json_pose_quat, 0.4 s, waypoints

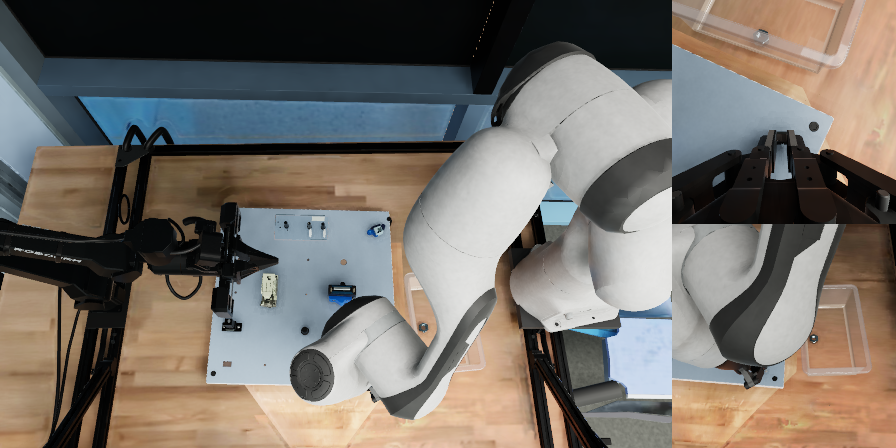R 366 162 65, -33 -17 -93, -44 90 0, 10. Camera 449 299 1080, -1 -39 -92, -100 0 1
{"arm": {"position": [0.366, 0.162, 0.065], "rotation": [0.184, 0.220, -0.957, 0.044], "gripper": 0.010}}

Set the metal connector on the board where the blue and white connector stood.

{"arm": {"position": [0.366, 0.164, 0.059], "rotation": [0.184, 0.220, -0.957, 0.046], "gripper": 0.003}}
